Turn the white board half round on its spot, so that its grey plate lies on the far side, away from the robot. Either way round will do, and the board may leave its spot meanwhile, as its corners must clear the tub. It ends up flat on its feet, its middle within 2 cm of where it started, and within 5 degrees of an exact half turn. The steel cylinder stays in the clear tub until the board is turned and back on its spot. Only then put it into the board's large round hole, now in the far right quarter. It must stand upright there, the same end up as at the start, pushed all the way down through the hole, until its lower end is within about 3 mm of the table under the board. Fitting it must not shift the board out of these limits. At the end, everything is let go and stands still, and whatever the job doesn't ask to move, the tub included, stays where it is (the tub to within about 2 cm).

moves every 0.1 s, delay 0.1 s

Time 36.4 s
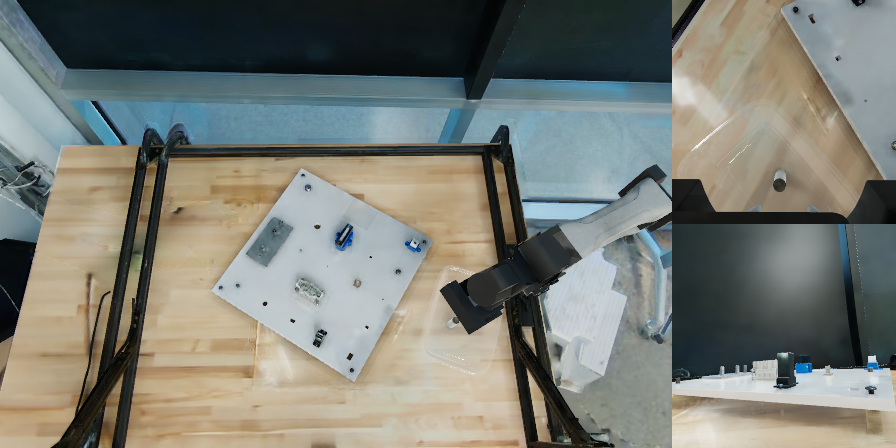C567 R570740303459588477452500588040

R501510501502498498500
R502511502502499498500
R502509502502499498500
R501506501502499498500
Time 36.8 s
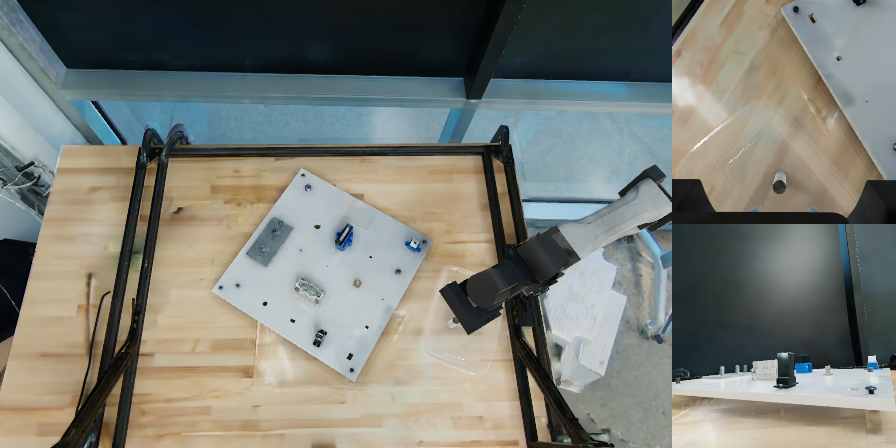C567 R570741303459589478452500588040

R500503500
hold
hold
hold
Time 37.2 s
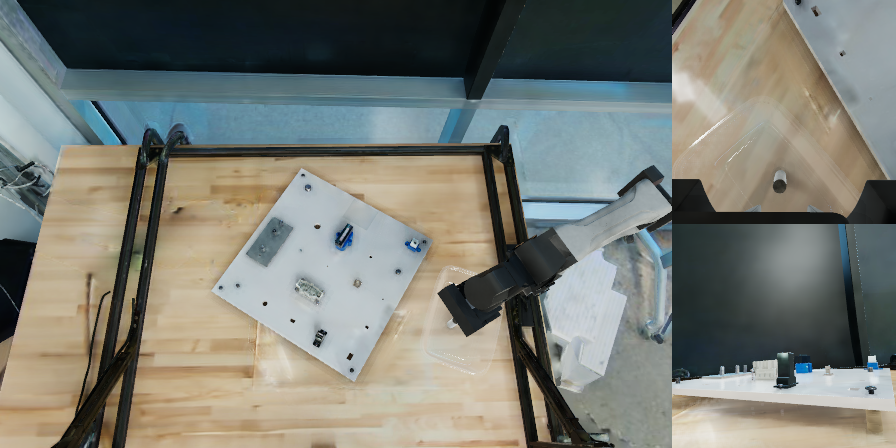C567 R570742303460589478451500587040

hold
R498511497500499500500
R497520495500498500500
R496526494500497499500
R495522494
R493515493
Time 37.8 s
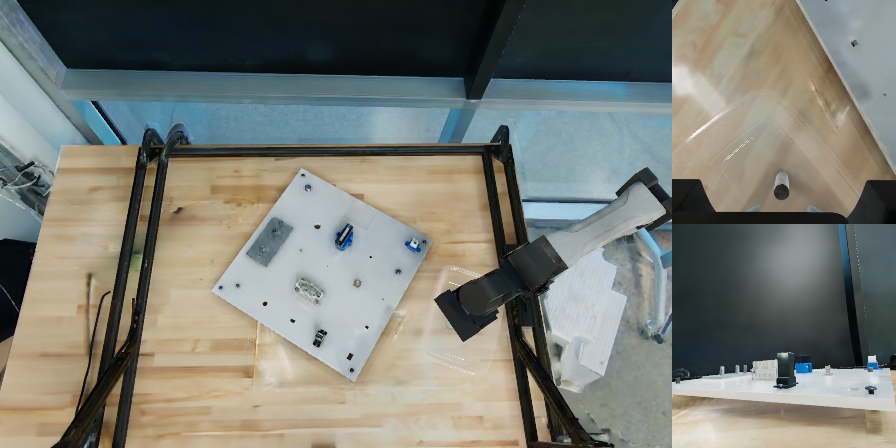C567 R570750302464591479449500586040

R493511494498499503500
R494510495498499503500
R495509497
R496509497
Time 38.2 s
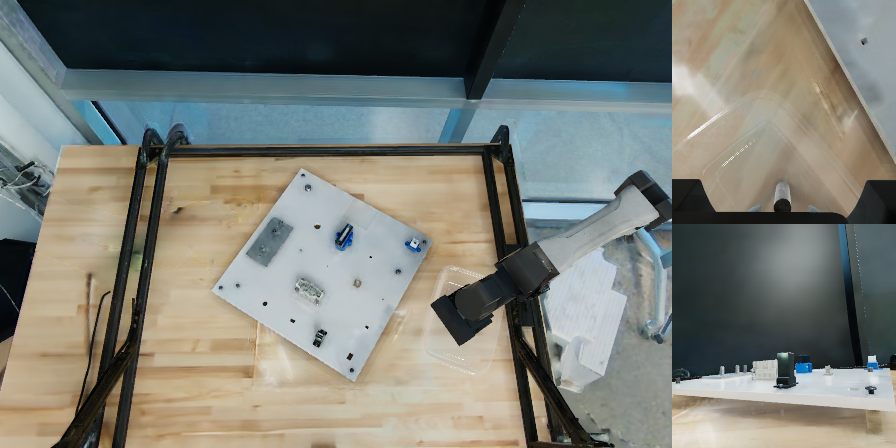C567 R569753301462590478448499586040

R497508498
R497508498
R498507498
R498504498
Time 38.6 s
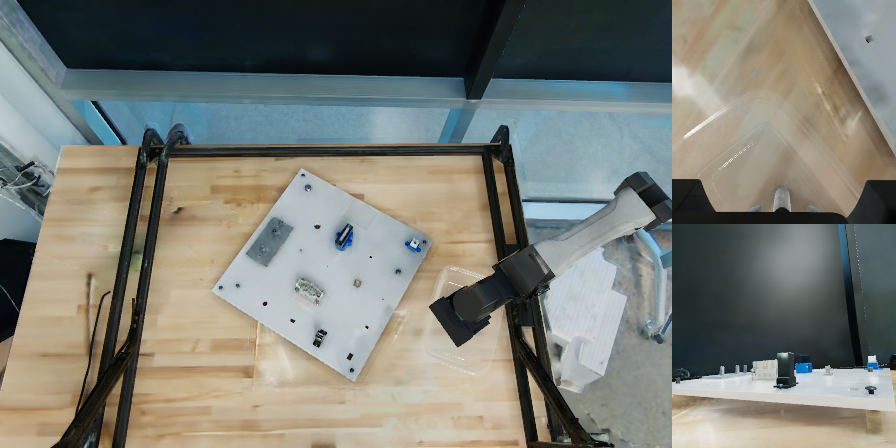C567 R568756301461589477448499585040

R499502499
hold
hold
hold
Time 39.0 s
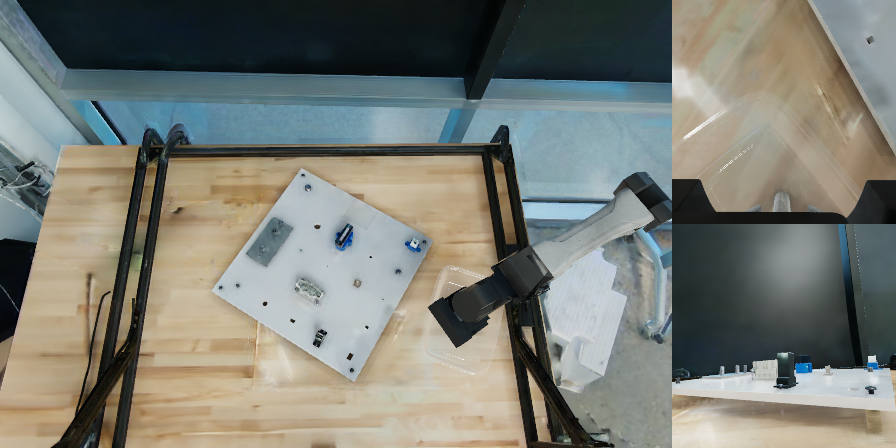C567 R568756301461589477448499585040

hold
R501500499500500499460
R500500499500500499460
R500500499500500499473
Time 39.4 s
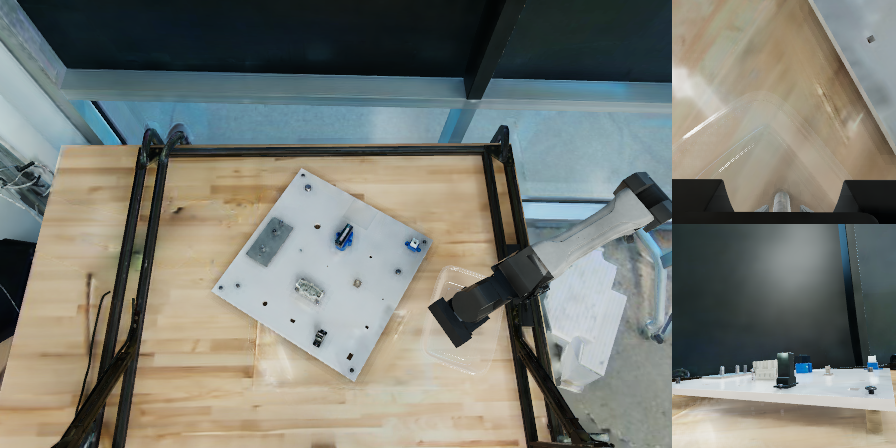C567 R568757301461589477448499585020

R500500500500500500487
R500499500500500500487
R500499500500500500487
R500492500
R500485500
R500467500
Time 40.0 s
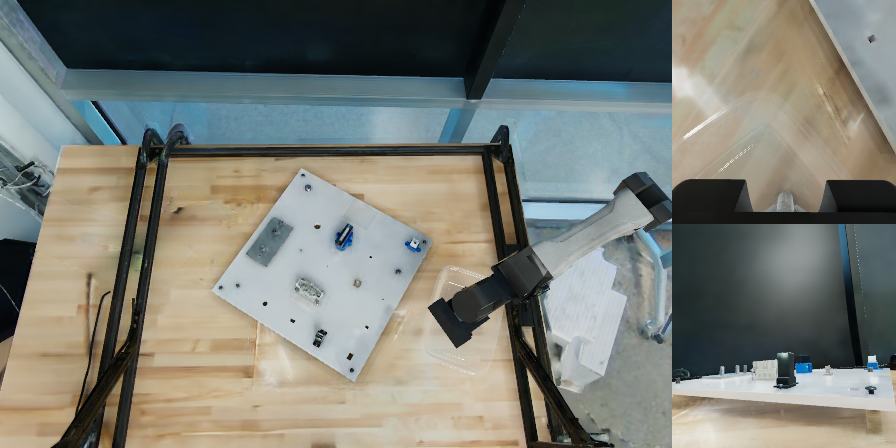C567 R568756301462590478448499585013

R498451499
R498438498
R501434500
R507456503
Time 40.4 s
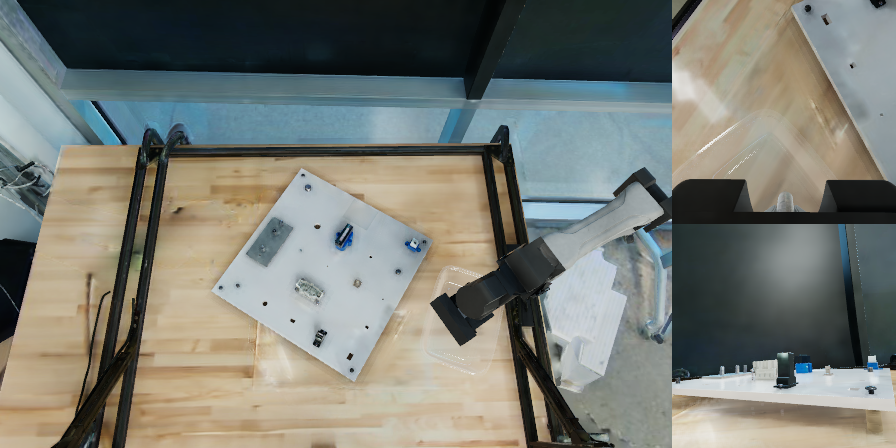C567 R565740299459588476448499585013

R510479505502500497490
R512498507503500495490
R511501506502501495490
R506499503
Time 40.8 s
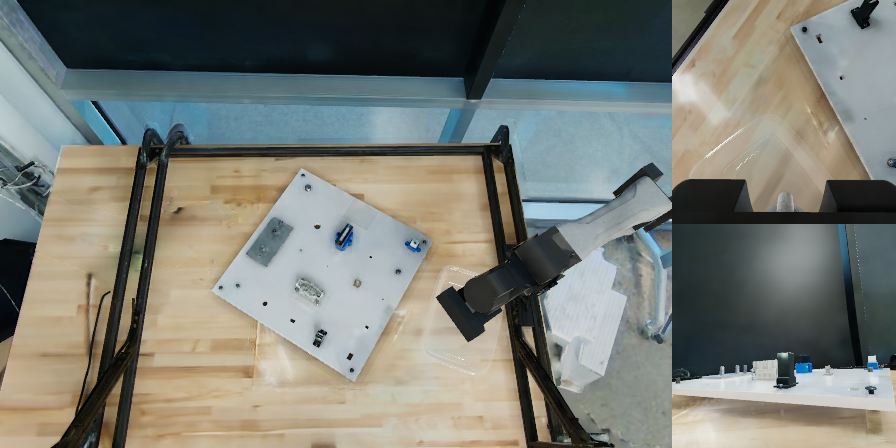C567 R567735300461589477448499585013

R503498502
R501497501
R500496500
R499496499
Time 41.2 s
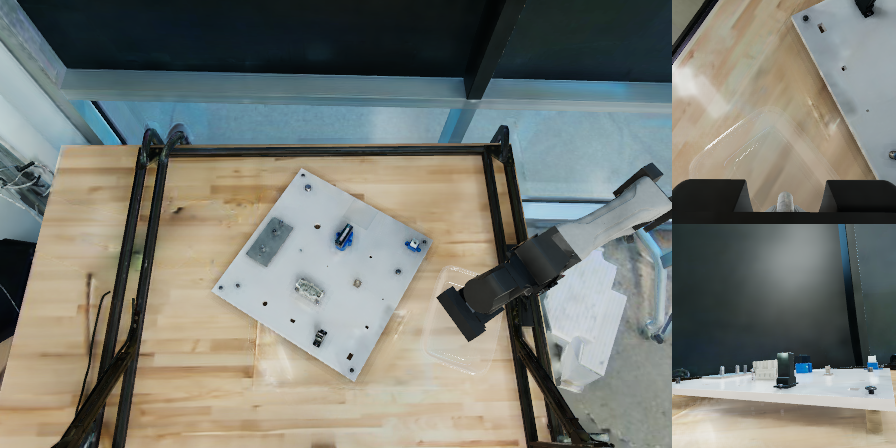C567 R568735301463590478448499585013

R498496498
R498497498
R499498499
hold
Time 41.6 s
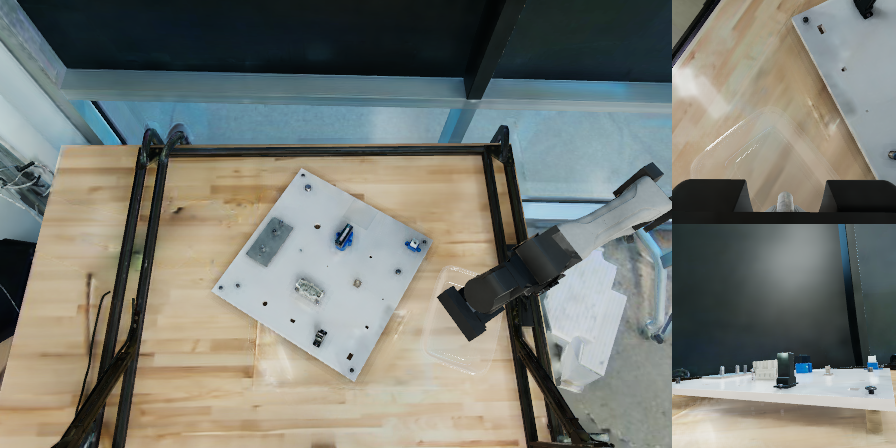C567 R568734300462590477448500585013

hold
hold
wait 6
R491494505500502500490
R483489511501505500490
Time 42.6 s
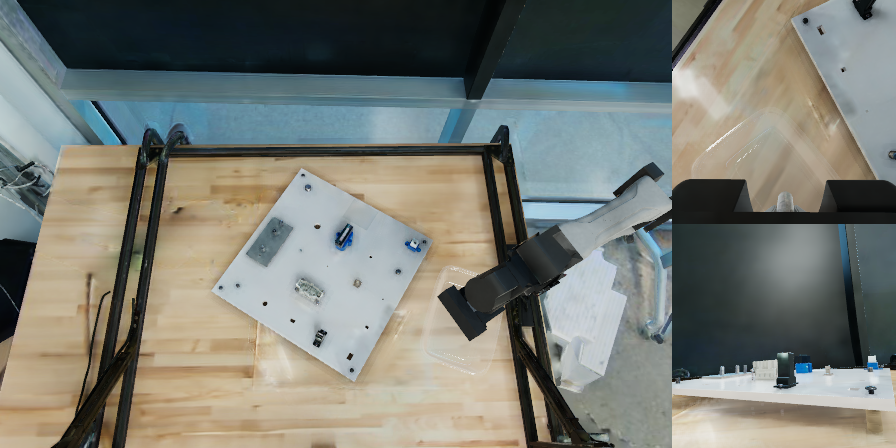C567 R568734300462589477449500586013

R468484523502509499490
R459485531503510497490
R452490540503512495490
R449493542503511495490
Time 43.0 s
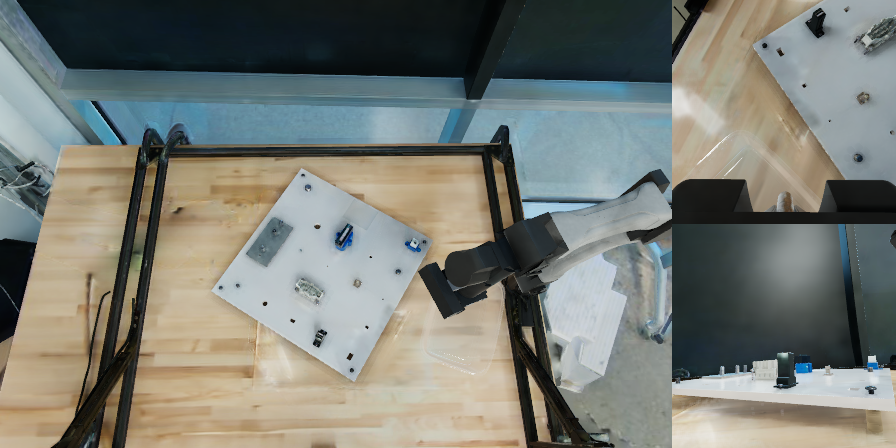C567 R554727310457589484464500593013

R447496543503511495490
R446499543502511495490
R445502543502512495490
R444505544502513495490
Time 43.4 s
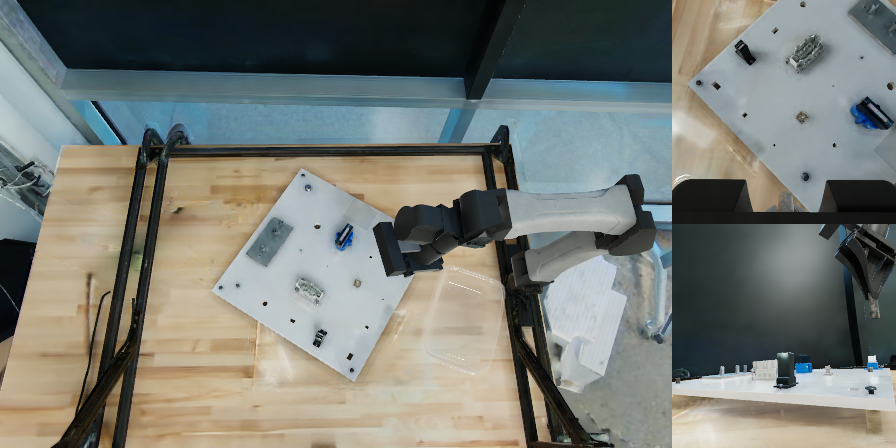C567 R538724323457590492480500598013

R444509544501514494490
R444512545501515494490
R446517546501516493490
R448521545501518493490
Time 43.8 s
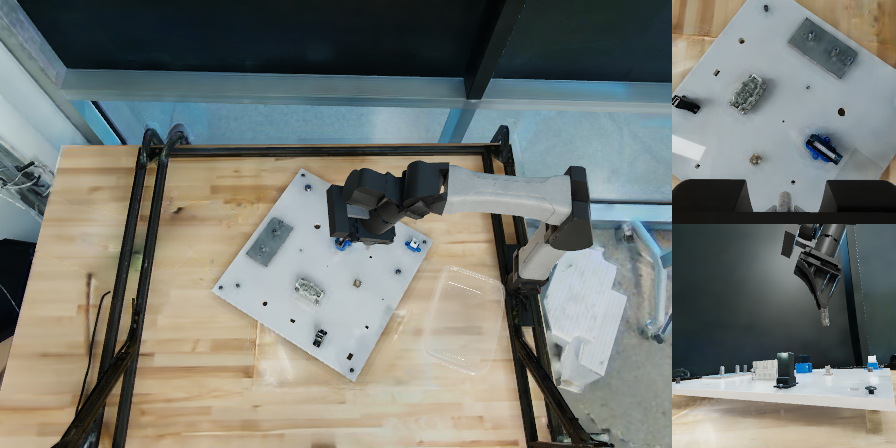C567 R514725340458591499497500600013

R451528544501519492490
R453534543501519492490
R463541536500518491490
R473546530500517491490
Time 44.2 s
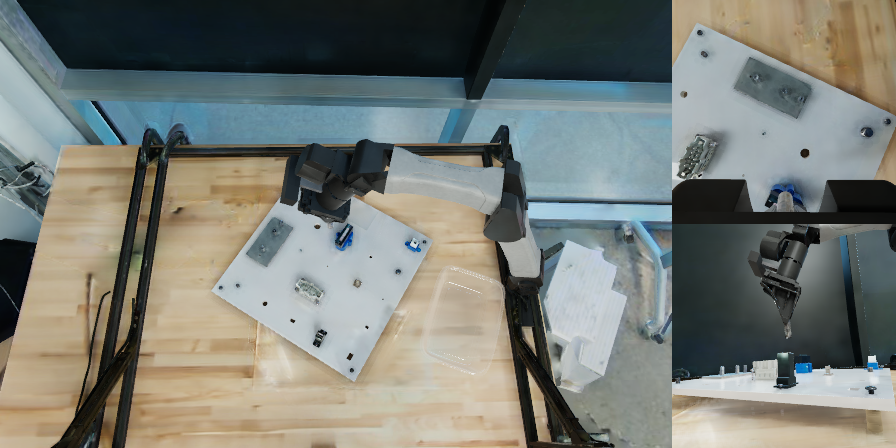C567 R494731354459591506515500599013

R489545519499514491490
R496541512500511491490
R501531507500508493490
R501525506501506495490
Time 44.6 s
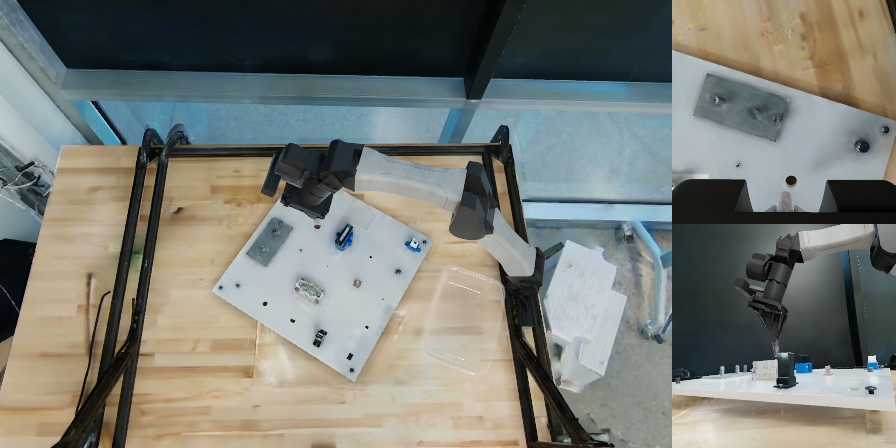C567 R491741358464593509526501597013

R502518505501504496490
R502516505501503497490
R503517504501502496490
R504517504501502496490
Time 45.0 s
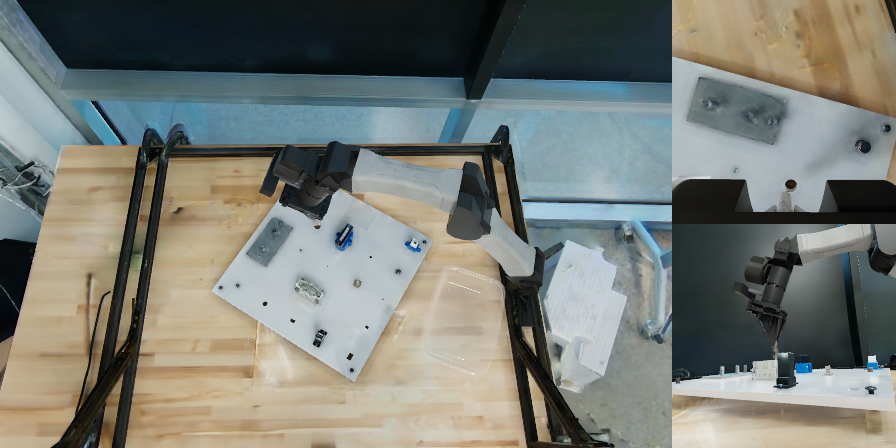C567 R490742359465593510529501596013

R504517504501502496490
R505517504501502495490
R505515503501501495490
R504512502500501496490
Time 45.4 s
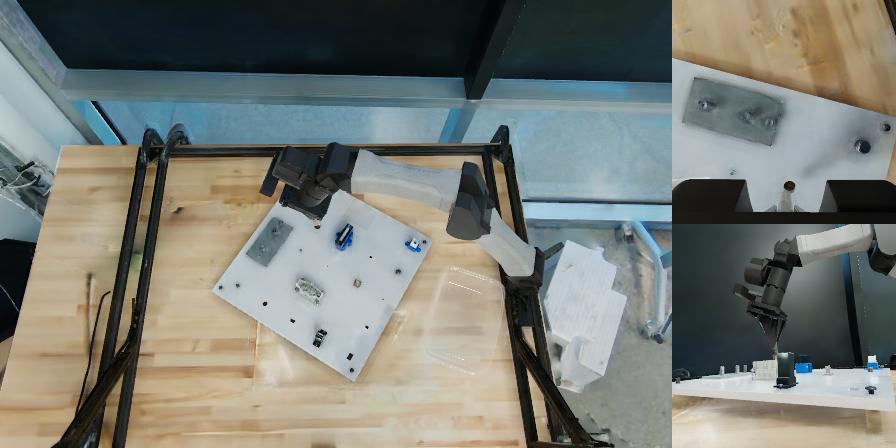C567 R490743359466593511530500595013

R503509501
R503504501
R502501500
hold
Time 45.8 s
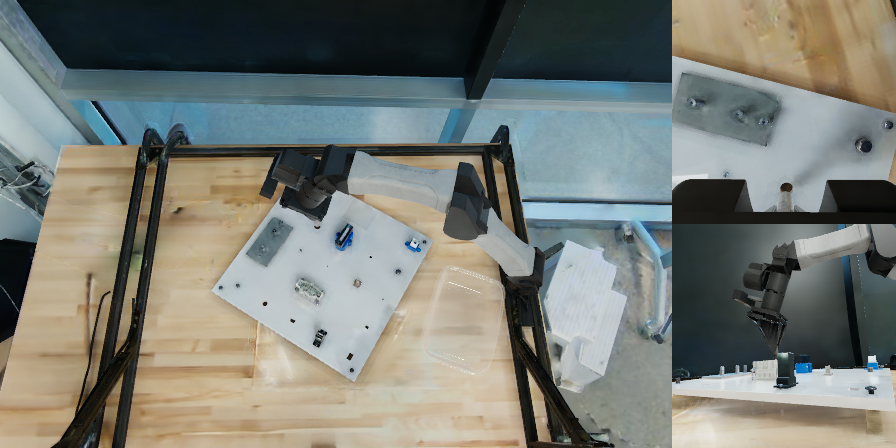C567 R491746360468594511531499595013

hold
hold
hold
hold
hold
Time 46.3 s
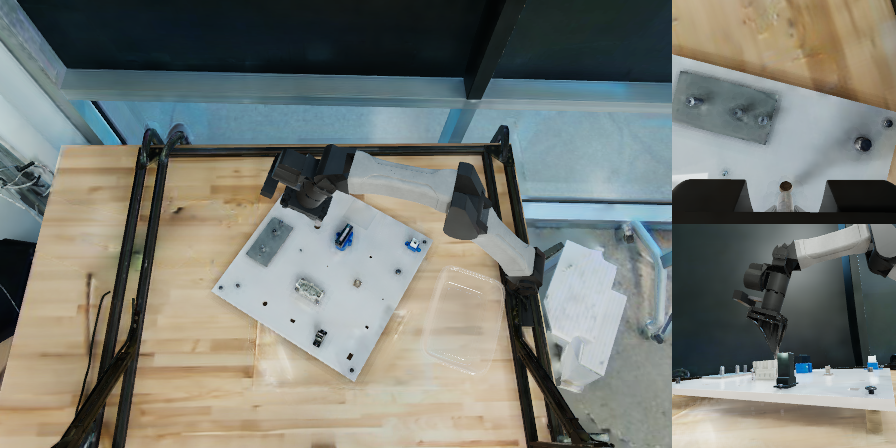C567 R491746360469594511531499595013

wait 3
R499504500
R499508501
R499510501
R498510501
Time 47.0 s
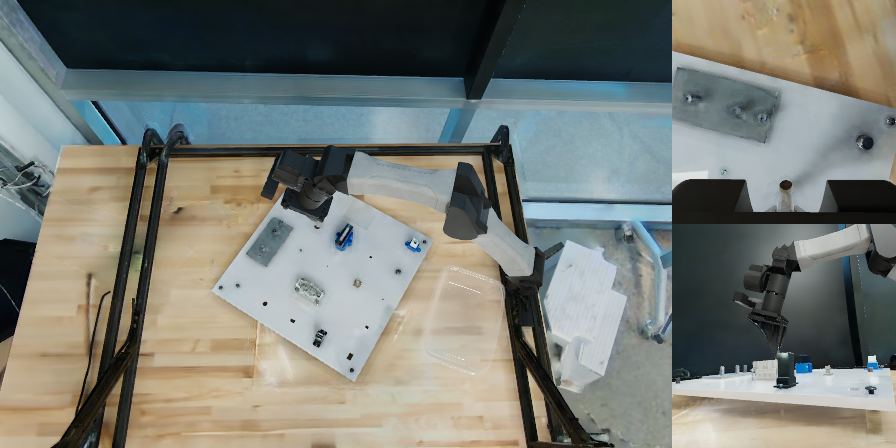C567 R492748360470595511531499595013

R496508502
R495506502501499504490
R495506503501499504490
R495506502501499503490
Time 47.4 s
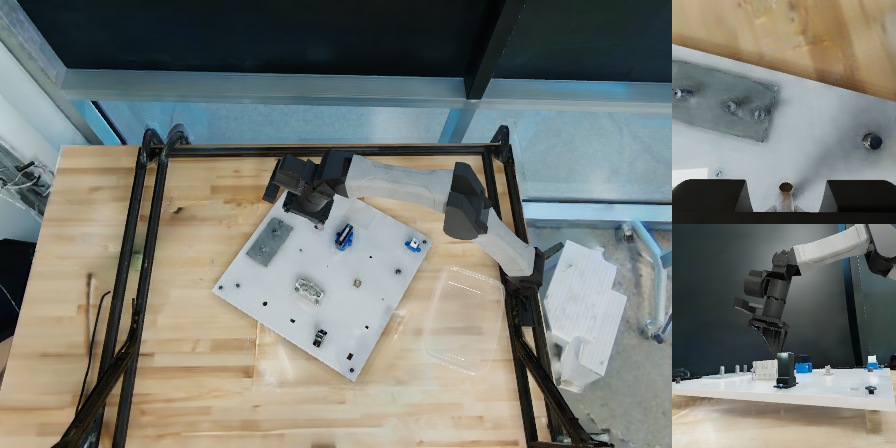C567 R492751360471595511531499595013

R495507502501499503490
R495507502
R495507502
R495507502
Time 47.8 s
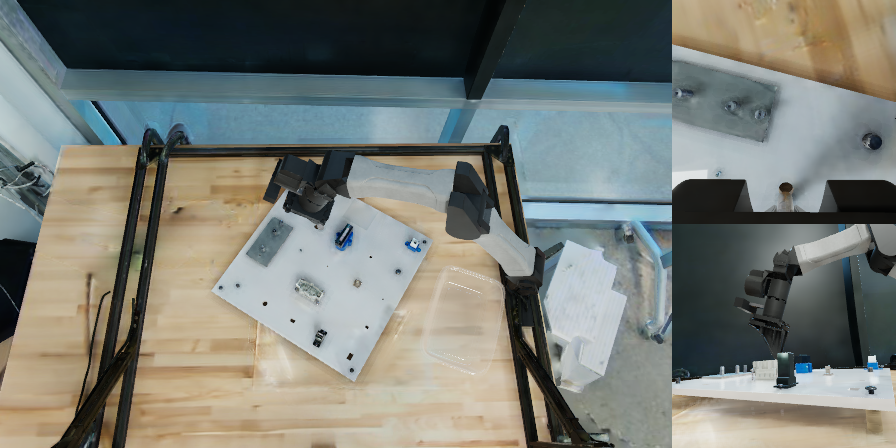C567 R492751360470595511531499595013

R495507502
R495507502
R495507502
R495507502
R495507502
R495507502
R495507503
R495507502
R495507502
R495507502
R493507503
R490508505
R490508505
R491507505
R492507504
R493507503
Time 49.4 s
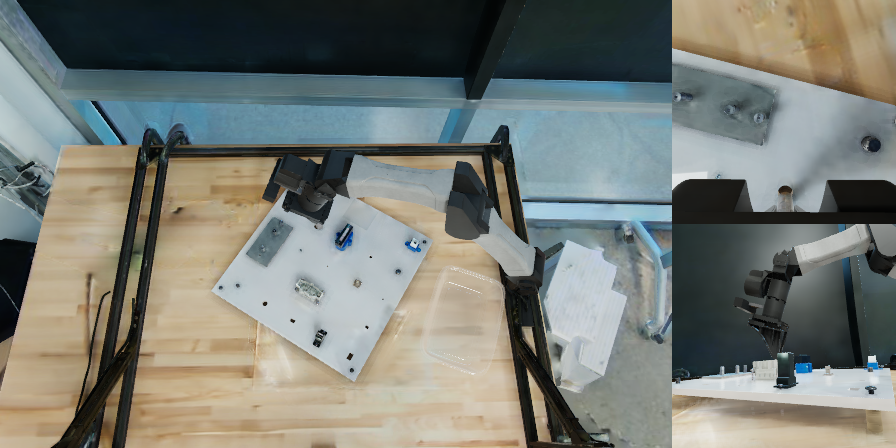C567 R492751360469595511531499595013

R493507503
R493507503
R494507502
R496507502
R497506501
R499504501
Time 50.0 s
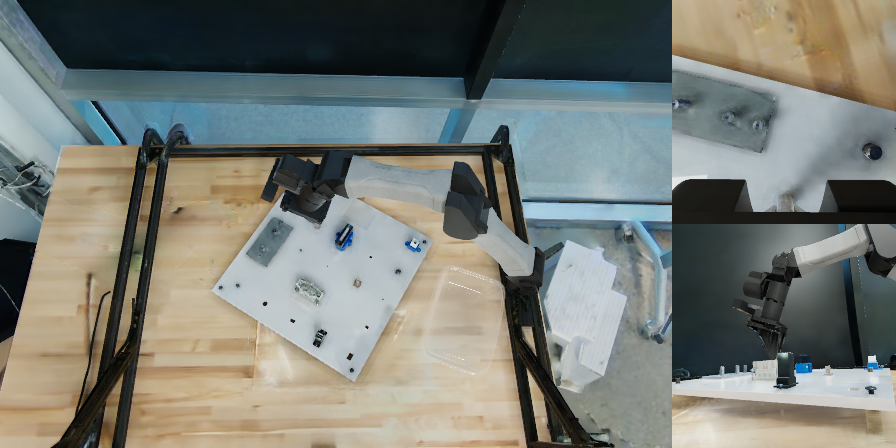C567 R490753361469594511531499595013

R499498501
R499498501
R499498501
hold
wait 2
